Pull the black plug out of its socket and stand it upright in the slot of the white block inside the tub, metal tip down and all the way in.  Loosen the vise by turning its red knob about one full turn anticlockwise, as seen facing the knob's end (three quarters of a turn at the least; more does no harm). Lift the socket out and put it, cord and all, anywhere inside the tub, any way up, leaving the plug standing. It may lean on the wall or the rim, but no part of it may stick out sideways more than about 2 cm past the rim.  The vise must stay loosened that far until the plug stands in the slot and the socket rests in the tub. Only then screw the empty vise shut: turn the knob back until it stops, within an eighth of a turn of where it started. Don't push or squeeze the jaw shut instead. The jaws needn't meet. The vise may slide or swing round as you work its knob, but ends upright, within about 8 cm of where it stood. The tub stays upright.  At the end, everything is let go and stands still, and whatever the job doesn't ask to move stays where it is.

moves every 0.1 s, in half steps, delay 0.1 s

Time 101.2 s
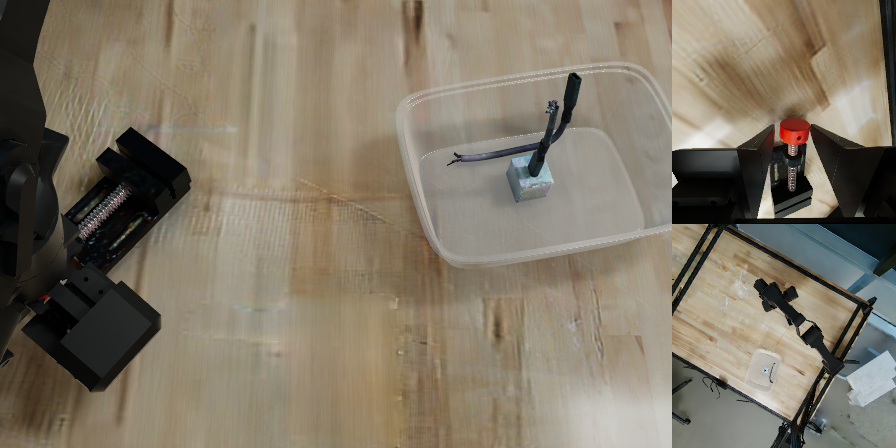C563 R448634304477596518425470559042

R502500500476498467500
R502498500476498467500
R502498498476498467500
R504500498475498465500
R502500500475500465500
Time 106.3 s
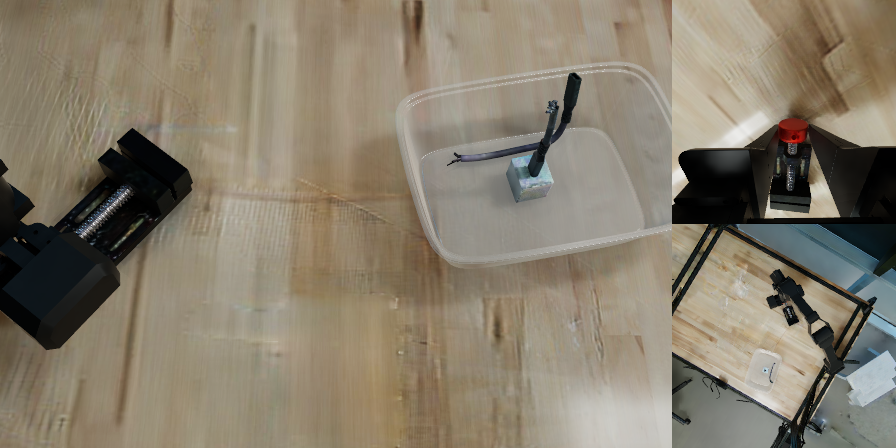C563 R448634304505600497421506561032

R500500502515500520500
R500502502514500518500
R498502500514502518500
R498502500515502520500
R500502502515502520500
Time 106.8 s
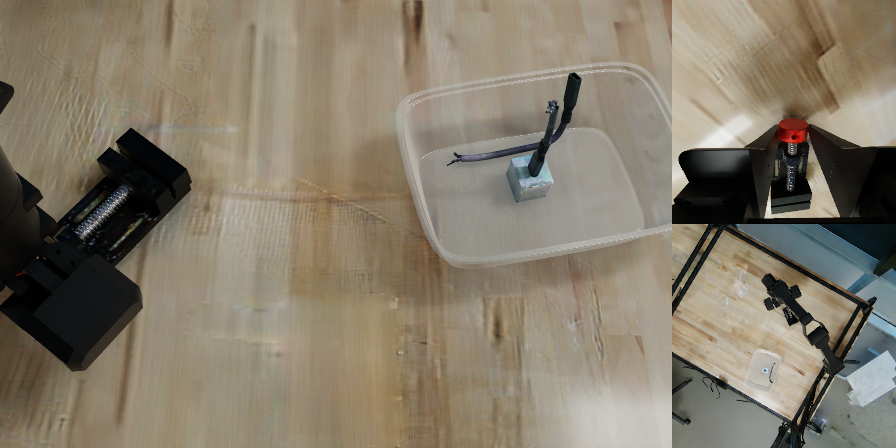C563 R448634304488599509421485560032

R498502502515502520500
R498502502515500520500
R498502502517500520500
R500502502517502520500
R500500500500500500500
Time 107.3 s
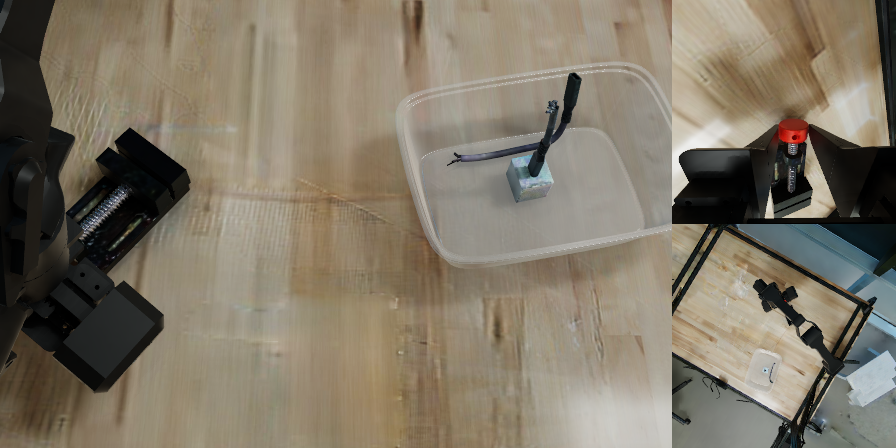C563 R448634304471593521426464557032

R500500500500500500500
hold
hold
hold
R500498500500500500514
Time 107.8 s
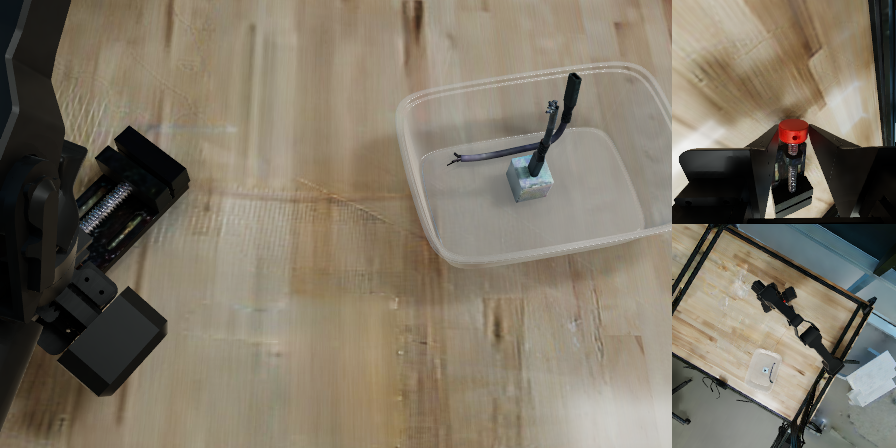C563 R448634304469592523427462556032

R500500500500500500510
R504494498
R506486497
R509456493496500501517
R511432494492500501515
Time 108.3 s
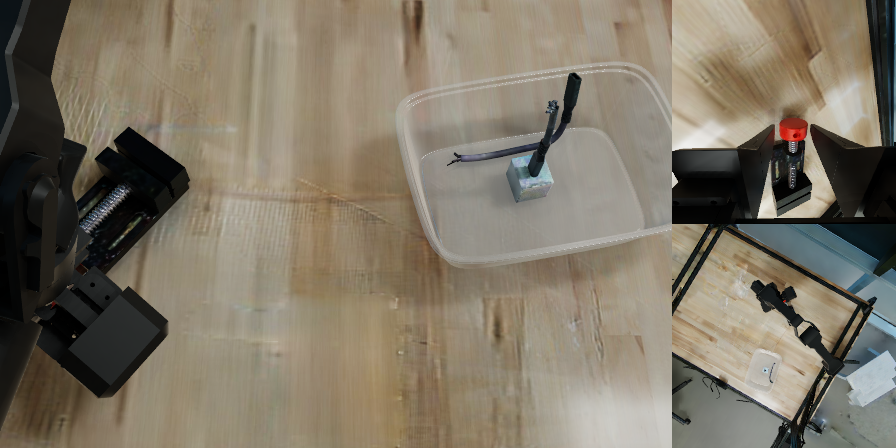C563 R449632303469592522427462556046

R513400490486500504506
R513386492486500504500
R507426493490500501500
R504474499
hold
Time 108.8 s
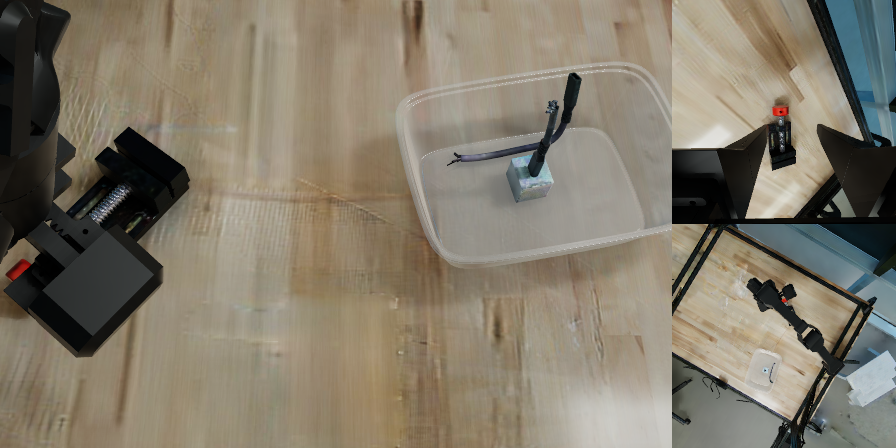C563 R451612302467593515427465559057

hold
hold
hold
hold
hold
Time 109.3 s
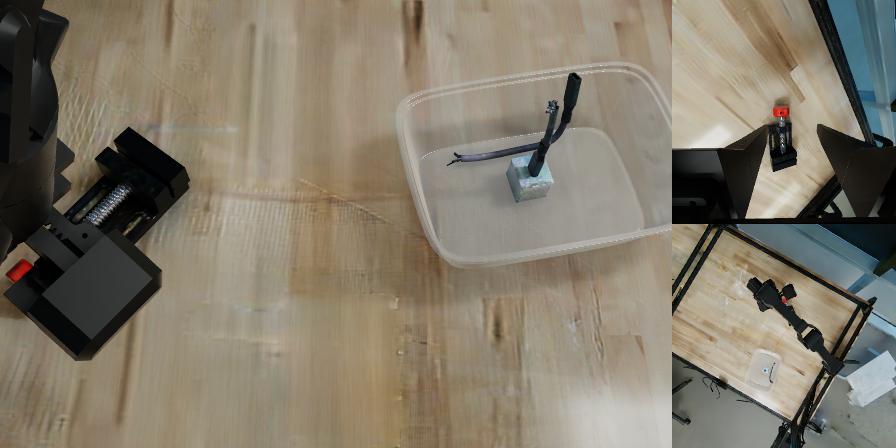C563 R451612301468593515427465559057

hold
hold
hold
hold
hold
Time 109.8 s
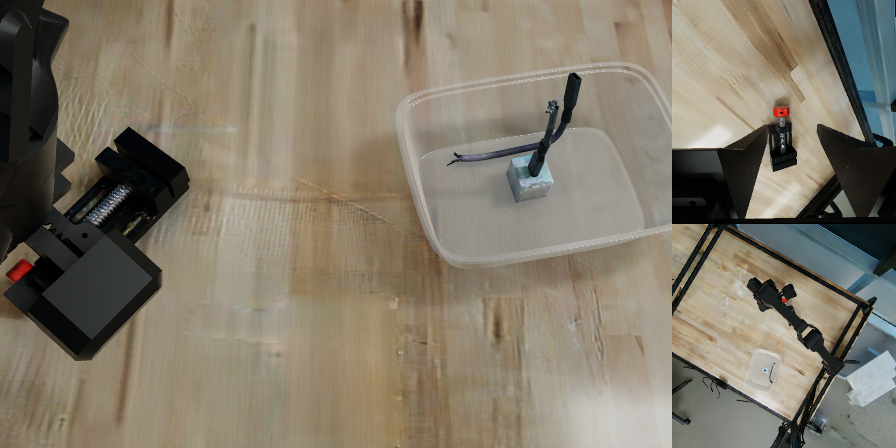C563 R451612301468593515427465559057

hold
hold
hold
hold
hold
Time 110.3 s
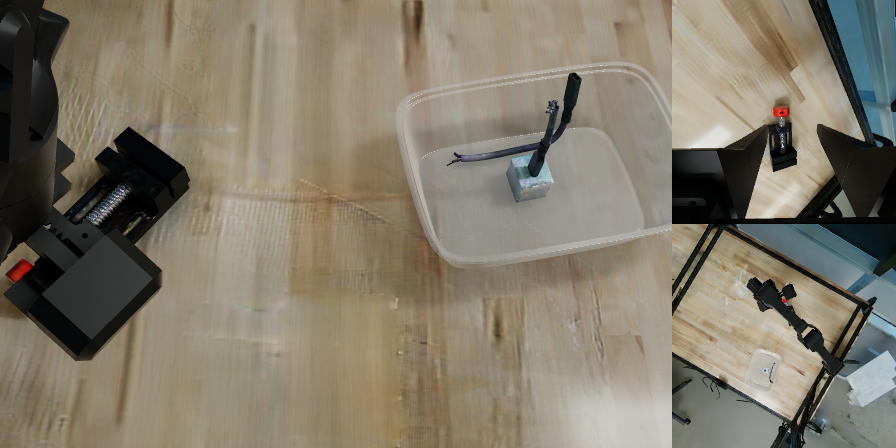C563 R451612301468593515427465559057

done
